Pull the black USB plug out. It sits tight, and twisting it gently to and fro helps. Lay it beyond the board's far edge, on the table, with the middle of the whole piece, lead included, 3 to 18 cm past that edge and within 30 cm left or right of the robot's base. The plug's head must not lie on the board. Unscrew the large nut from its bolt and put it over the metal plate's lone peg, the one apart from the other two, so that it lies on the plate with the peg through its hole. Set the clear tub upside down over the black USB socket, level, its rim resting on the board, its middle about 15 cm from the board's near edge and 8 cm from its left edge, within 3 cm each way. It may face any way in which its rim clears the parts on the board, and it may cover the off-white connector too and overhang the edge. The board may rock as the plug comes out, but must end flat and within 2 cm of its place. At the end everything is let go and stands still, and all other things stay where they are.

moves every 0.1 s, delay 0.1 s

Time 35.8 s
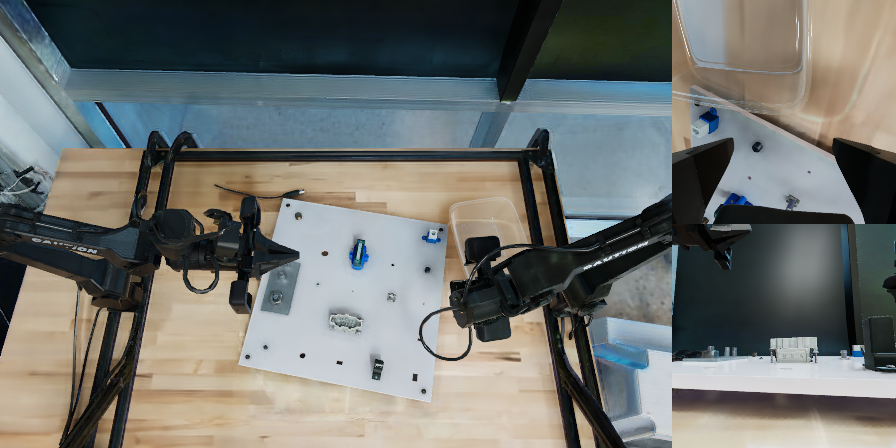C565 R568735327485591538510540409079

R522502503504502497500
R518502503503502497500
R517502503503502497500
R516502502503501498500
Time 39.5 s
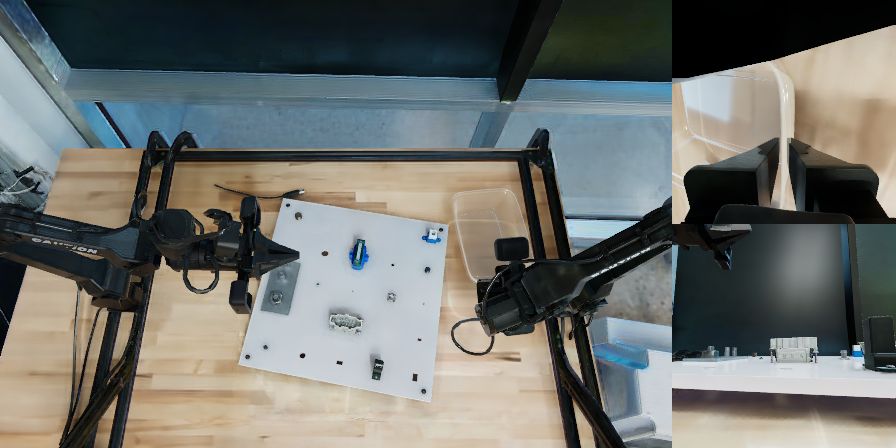C565 R585747335497586550509550414005

R500500500500500500495
hold
hold
hold
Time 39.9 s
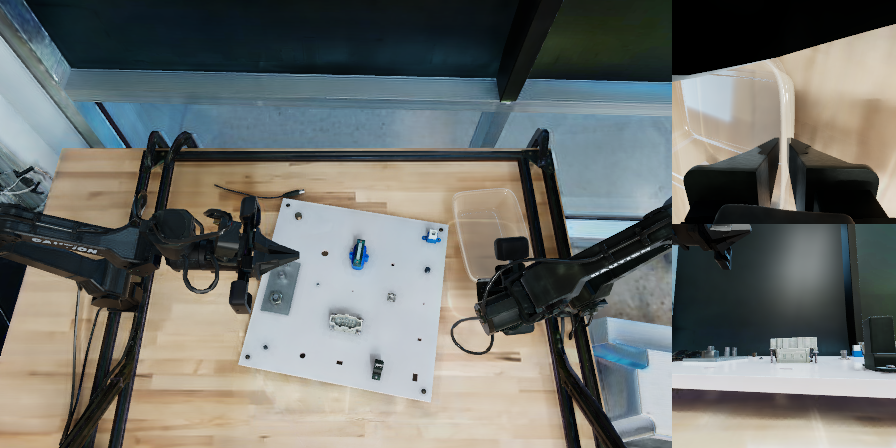C565 R585747335497587550509550414005

hold
R501493499
R503486499
R503476499
R502469500
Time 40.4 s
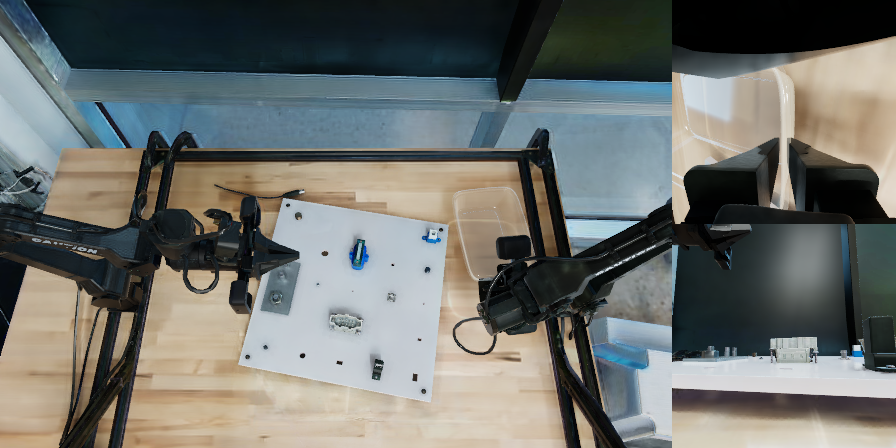C565 R585743335496587550509550414005

R491471496497503508495
R482477493495507514495
R477480491493508517495
R477480492493508517495
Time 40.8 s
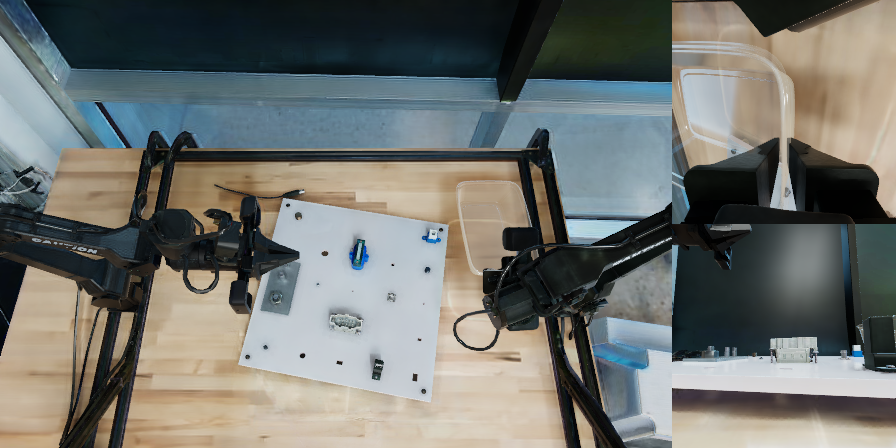C565 R581732333489588547499547412005

R477480492493508517495
R477479492493508517495
R477478492492508517495
R477478493492508517495
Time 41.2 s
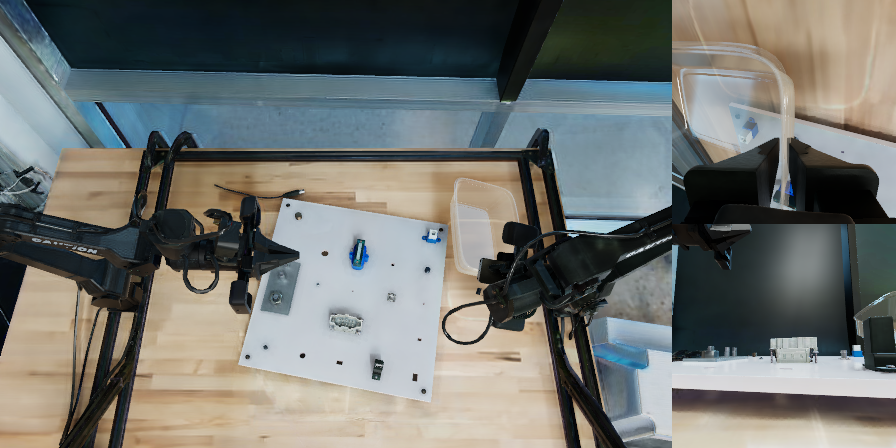C565 R572724330473587540479535409005

R477478492492508517495
R477478493492508517495
R477477493492508517495
R477477493492508517495
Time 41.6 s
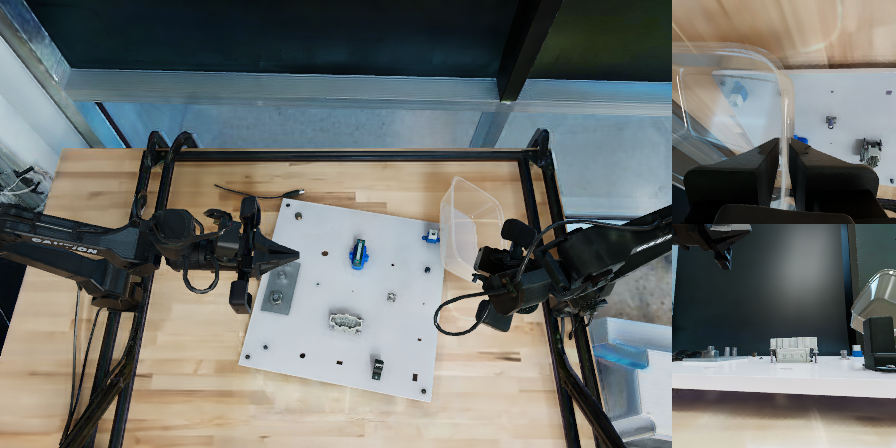C565 R563716327457583535463519409005

R477477493491508517495
R477478493491508517495
R476478493491508517495
R475478492491508516495
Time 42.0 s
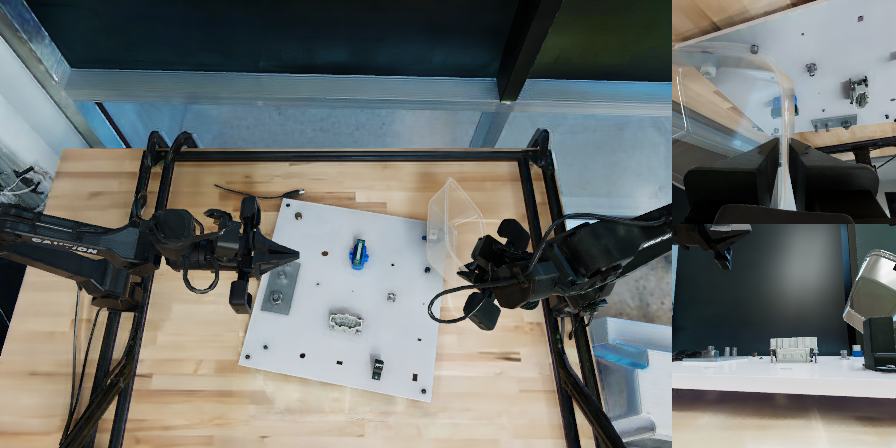C565 R553707324442575531451498413005

R475479493490507516495
R475479493490507516495
R475480492490507516495
R475480491490507516495
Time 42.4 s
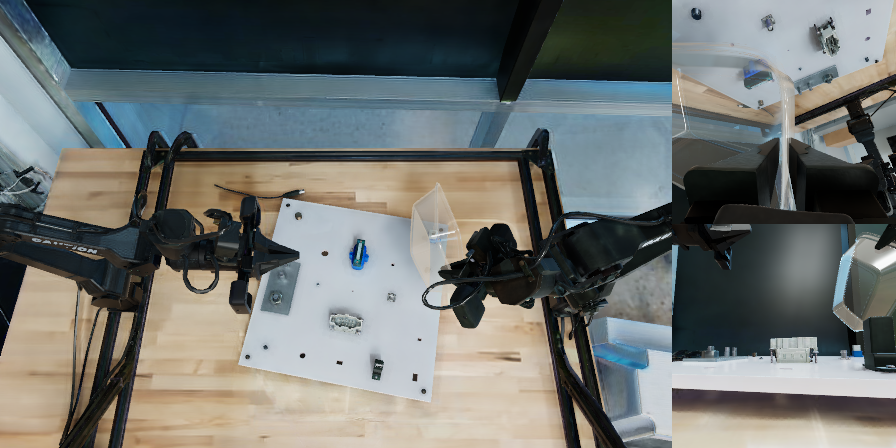C565 R543699321429564529445475420005

R475481492490507516495
R474482492490507516495
R475485491489507515495
R475486491489507516495
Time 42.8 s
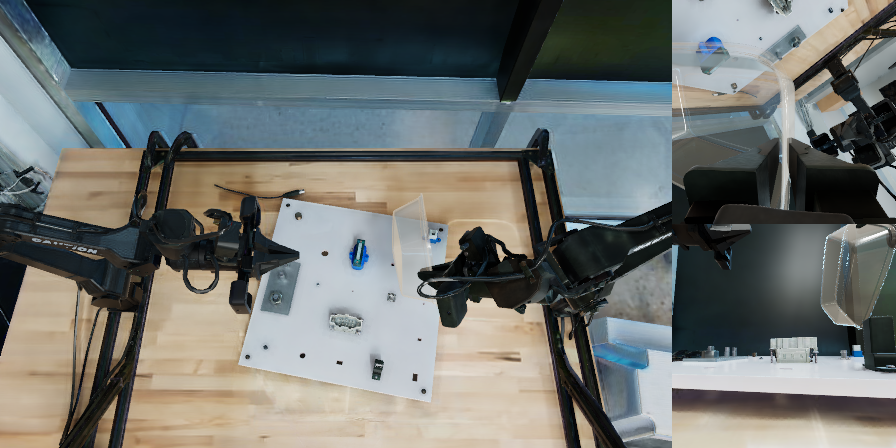C565 R533692317419551528446452431005

R475487491489507516495
R475489491489507515495
R476492491488507515495
R477494491488507515495
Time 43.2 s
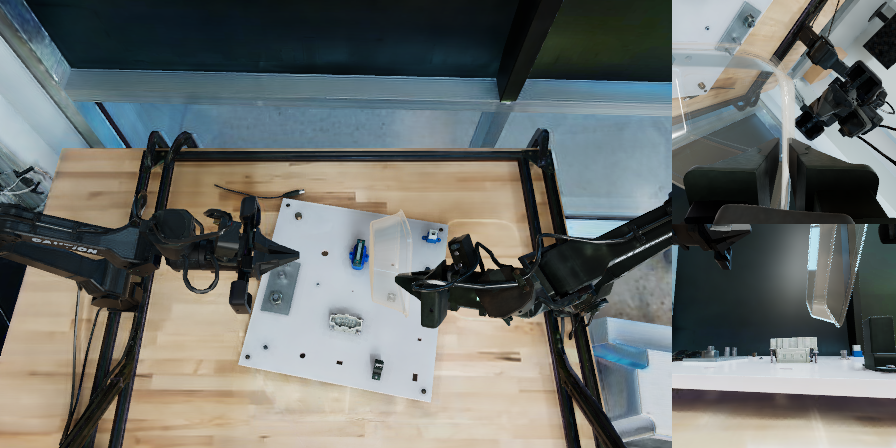C565 R523687313412537530452432445005

R478497491488506515495
R478499492488506515495
R479502492488507515495
R481504492488507515495
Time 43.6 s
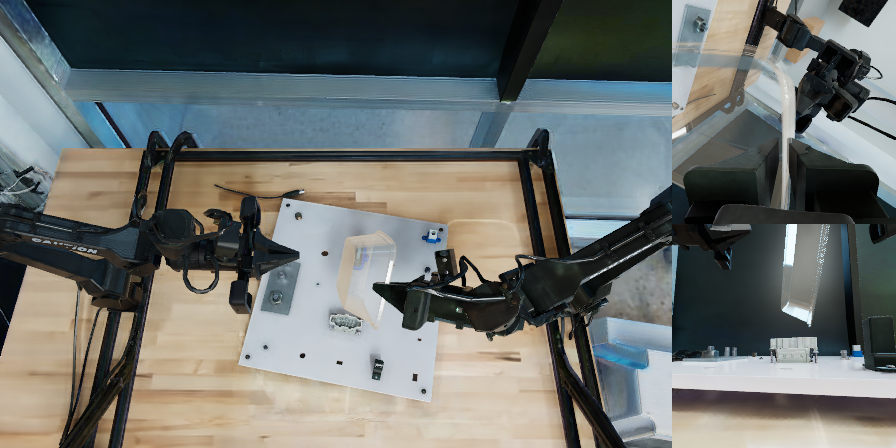C565 R514686310408523533464415461005

R483508492487507515495
R484512492487506514495
R487515493488506513495
R490515494490506512495
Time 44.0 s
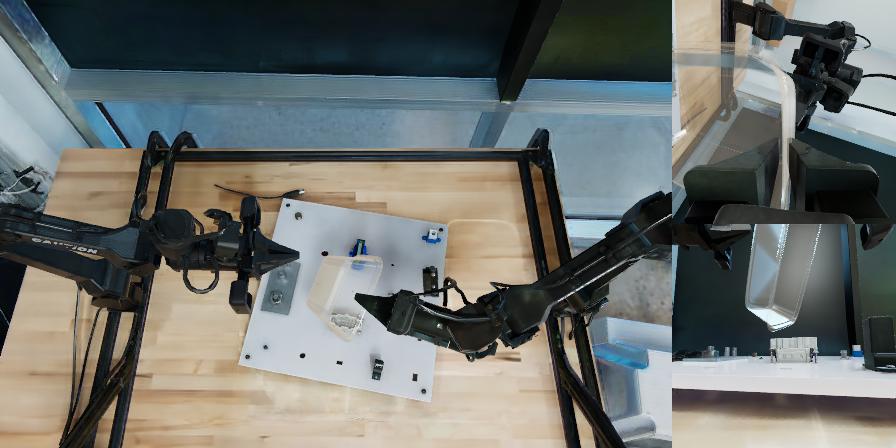C565 R507690307408511539480404480005

R494512496492505509495
R496510497494504507495
R498510497495503505495
R499509498496502504495
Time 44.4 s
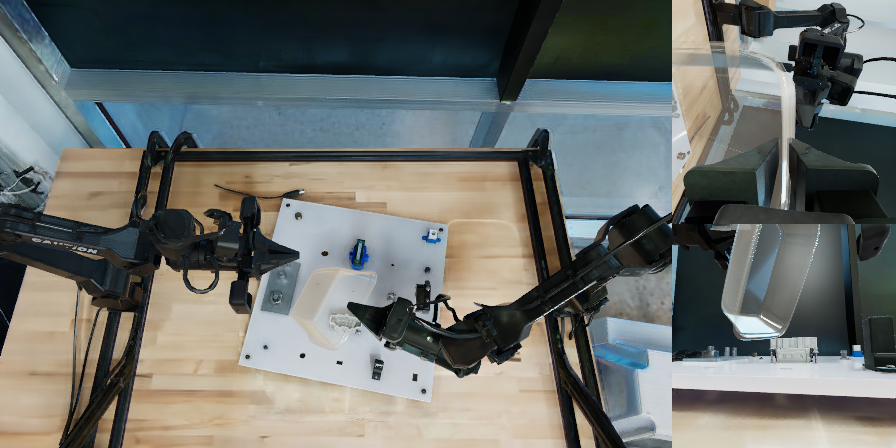C565 R504695305410504544491401490005

R499507499497502503495
R499506499497502503495
R499507498497501503495
R499506499497501503495
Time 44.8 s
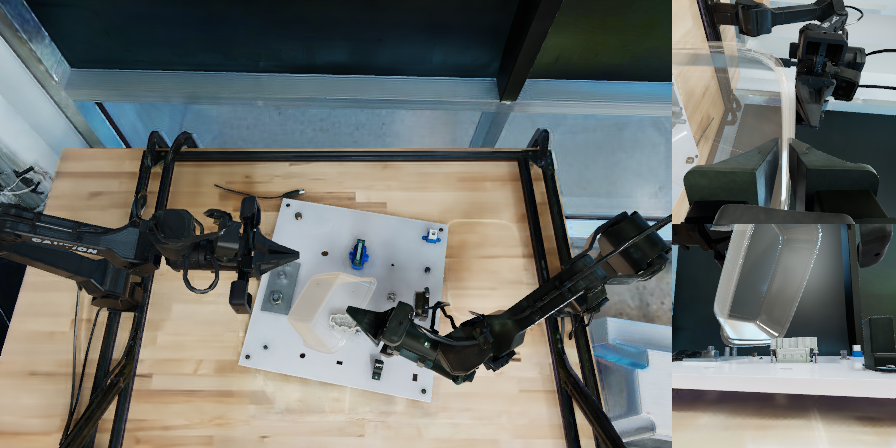C565 R504697304411502546495400495005

R499506499498502503495
R500503499
hold
hold
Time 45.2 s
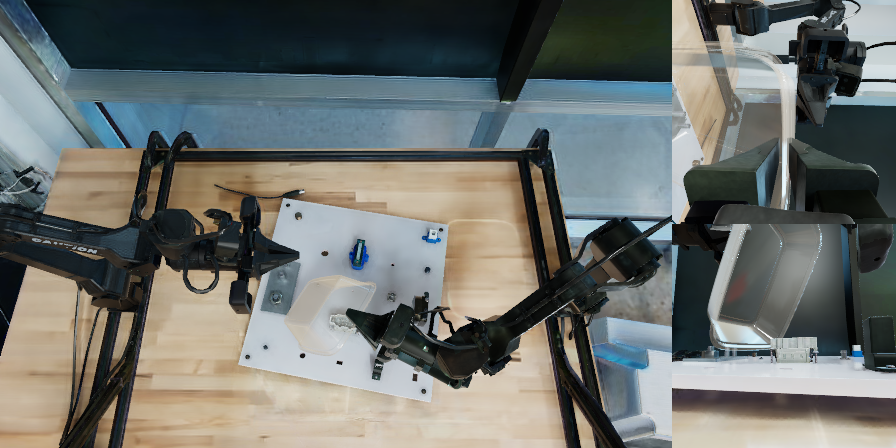C565 R504699304412500548499400498005

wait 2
R500502501500499501495
R501505500501498502495
R501507500501497503495
R501505500501498503495
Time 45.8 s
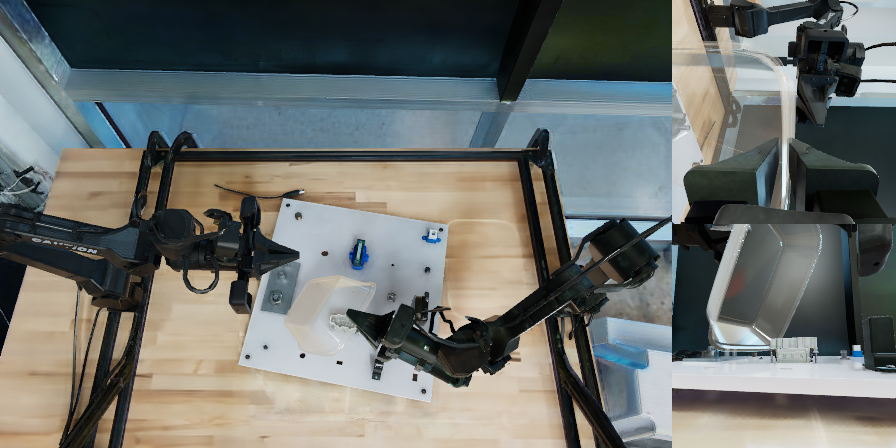C565 R504700304411498546501400497006

R501505500501498502495
R501505500501498503495
R501506500502498503495
R501505500501499502495
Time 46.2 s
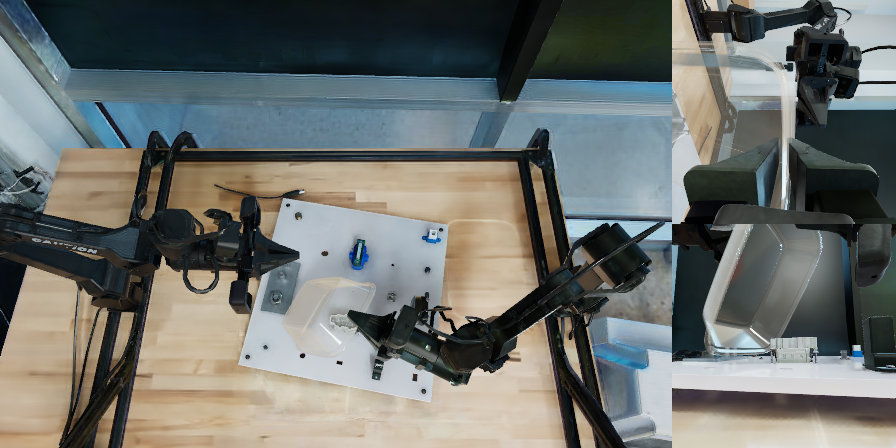C565 R505702304410494544505400496006

R500505500
R500507500
R500504500
R500503500
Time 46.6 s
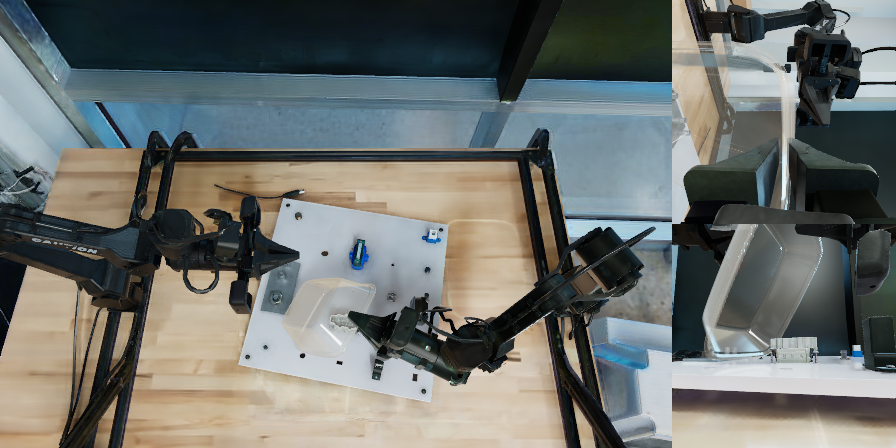C565 R505704304410493543506400495006

R500504500
R500504500
R500505500
R500505500
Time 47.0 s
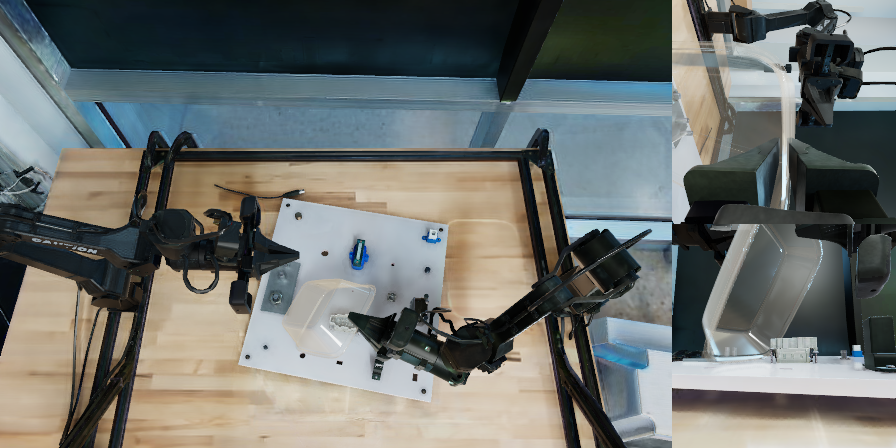C565 R505705304410492543506400495006

R500505500
R500500500
hold
hold
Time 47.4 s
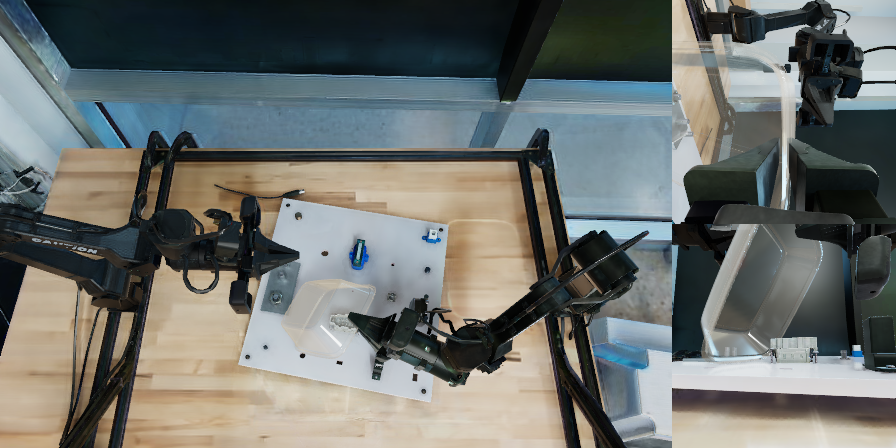C565 R505705304410492543507400495006

hold
hold
R504503498499500498514
R508503496498501497509
R512507494498501495518
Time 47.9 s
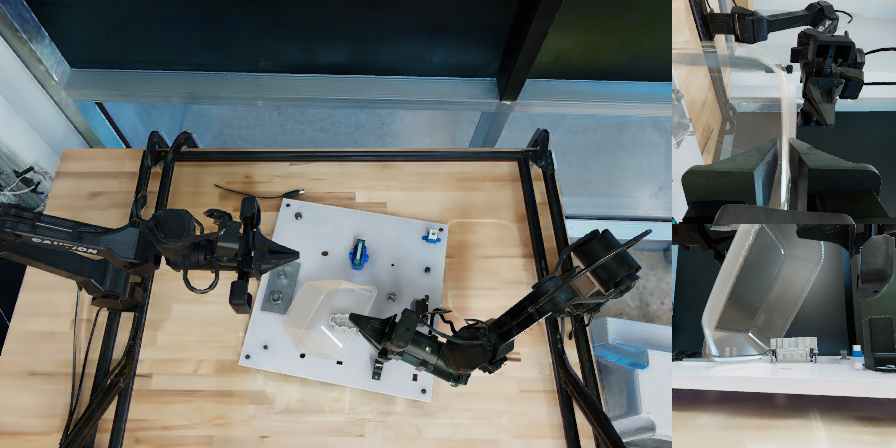C565 R506706303410494543504400496011

R514506493497502494511
R517510491496502492521
R517512491496502492515
R517515492496502491523
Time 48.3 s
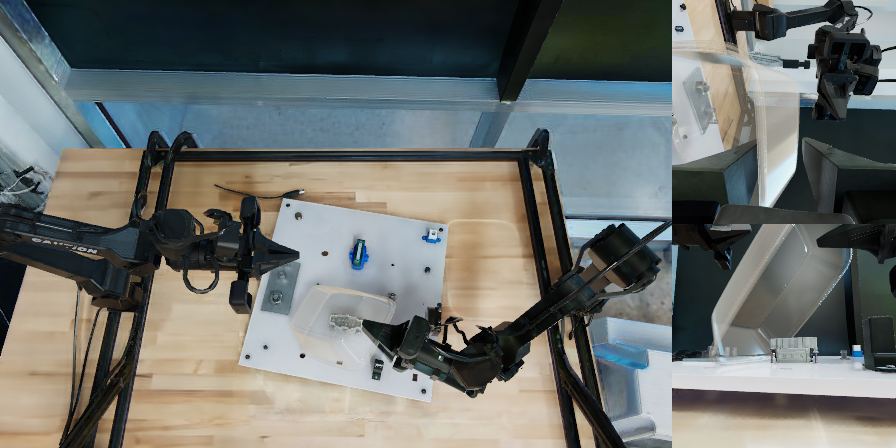C565 R512709300411504545495400500034

R516516493495502490516
R514518493495502490523
R512520493495501491516
R510523494495500491521
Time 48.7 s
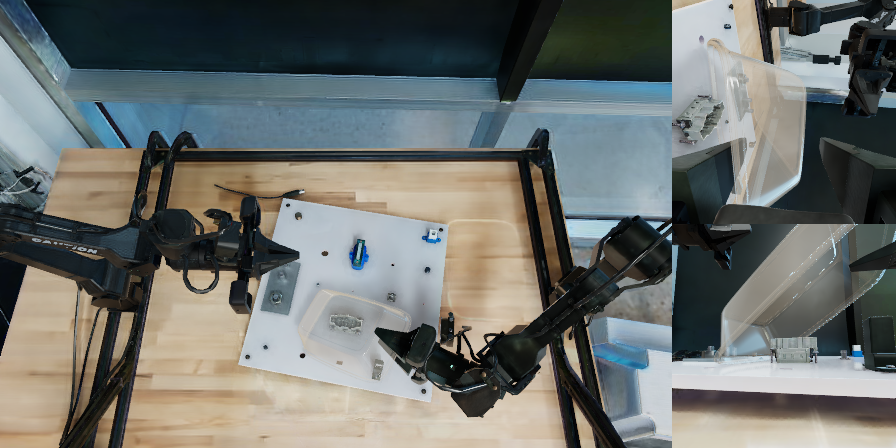C565 R518716297414519547482402506062

R509525495494500490514
R507529495493500489508
R505532496494500489500
R503530497494499490500
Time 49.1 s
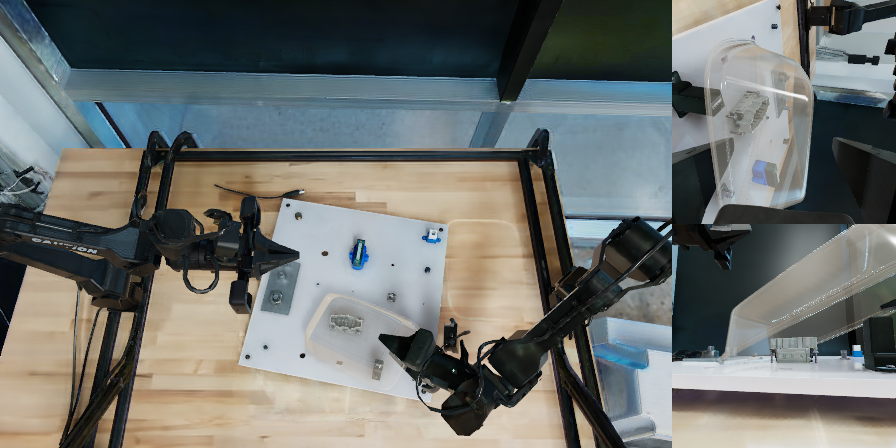C565 R521727296418535545468406514079

R503527498495499491500
R503519498495500492500
R503514497495500492500
R505510496496500493500
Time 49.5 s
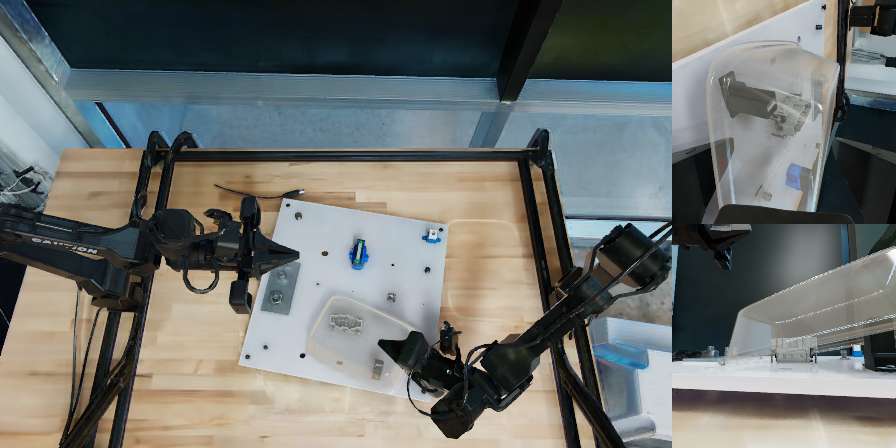C565 R523736295423548542456412521079

R508508495497500495500
R510504494498500497500
R510502494
R508502495
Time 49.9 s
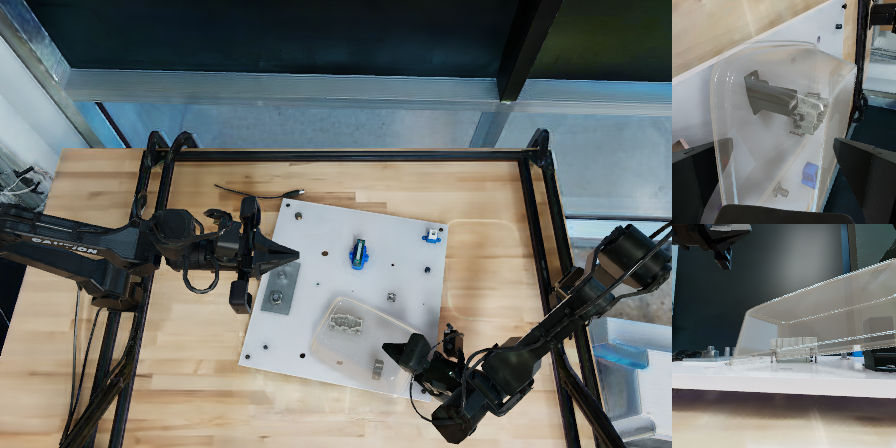C565 R526739293427554541451416524080

R506501496
R506500496
R506499497
R506499497
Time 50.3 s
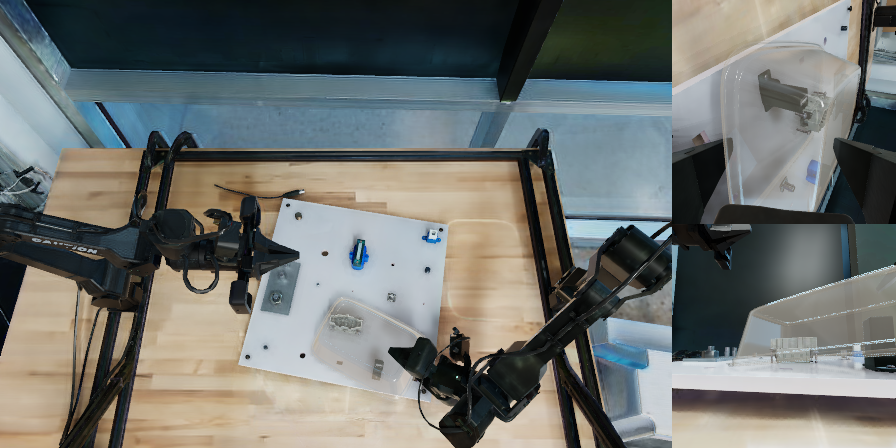C565 R529739292427555541450416524080

R505500497
R504500497
R502499499
hold
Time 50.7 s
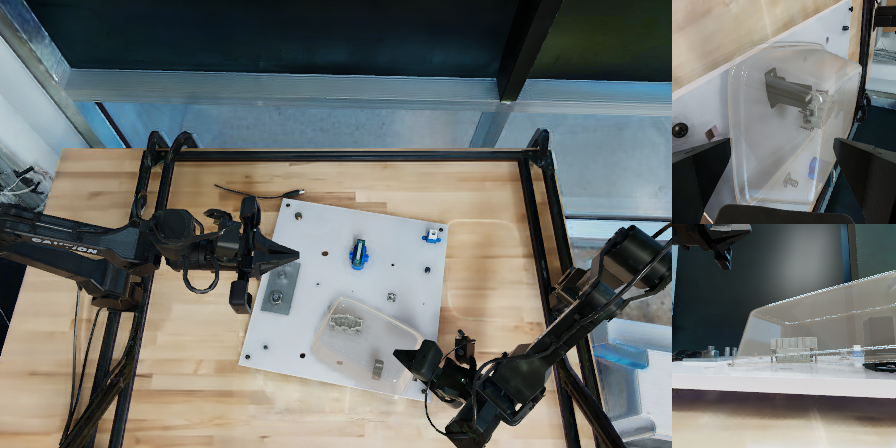C565 R531739291427555541450416524080

hold
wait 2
R507497495
R514494492
R519482489
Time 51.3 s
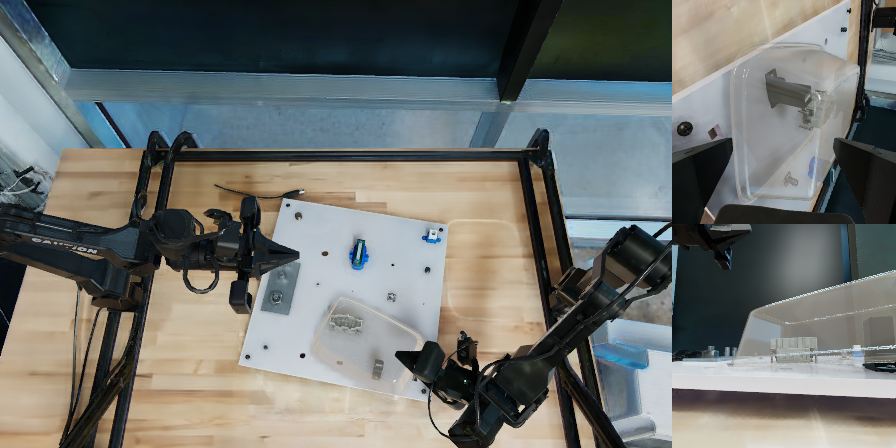C565 R533738290427555540451416524080

R520472489
R518461490
R516456491
R509471494
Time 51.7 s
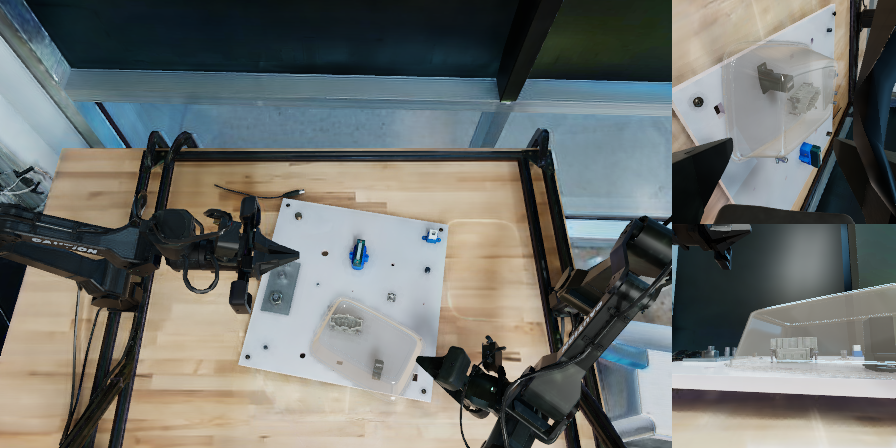C565 R540726285427554541451416524080

R503491498
hold
hold
hold
